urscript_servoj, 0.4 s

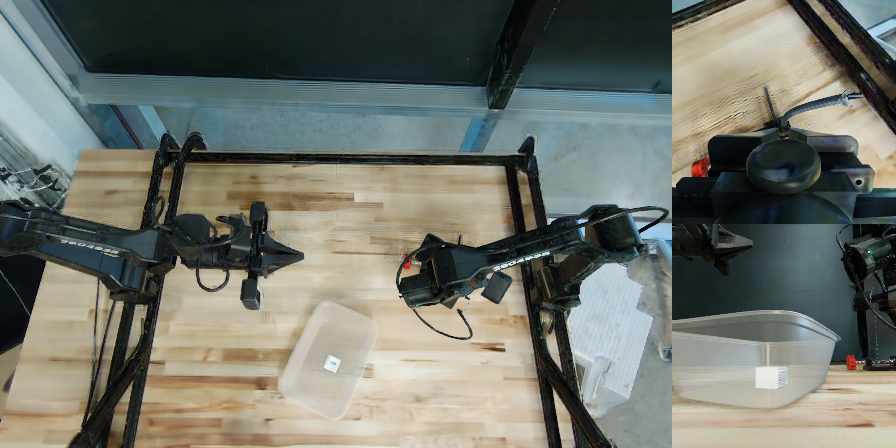R joints 8 95 61 -80 28 -45, 197 -56 104, -30 -51 -81, -86 51 0, 10. Camera 465 296 1044, 1 -42 -91, -100 -2 0
servoj([0.1366, 1.6625, 1.0646, -1.4023, 0.4876, -0.7916])
rq_move(223)

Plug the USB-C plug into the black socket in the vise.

servoj([0.1348, 1.6713, 1.0469, -1.3756, 0.4863, -0.7933])
rq_move(255)
